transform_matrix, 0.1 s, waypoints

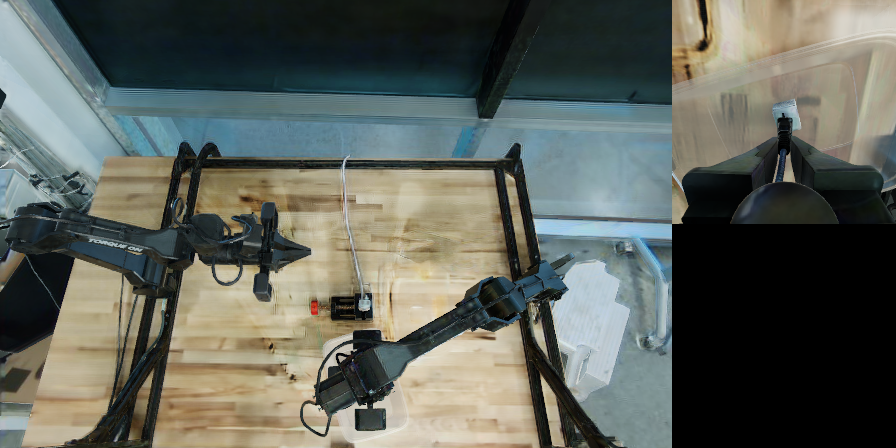R 412 222 70, -2 0 -100, -2 100 0, 10. Camera 474 301 1034, 1 -42 -91, -100 -2 -1
matrix: -1.000 -0.024 -0.015 0.412 -0.024 1.000 -0.001 0.222 0.015 -0.001 -1.000 0.070; gripper: 0.010

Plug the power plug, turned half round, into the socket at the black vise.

matrix: -0.999 -0.030 -0.012 0.411 -0.030 1.000 0.001 0.222 0.012 0.002 -1.000 0.081; gripper: 0.000
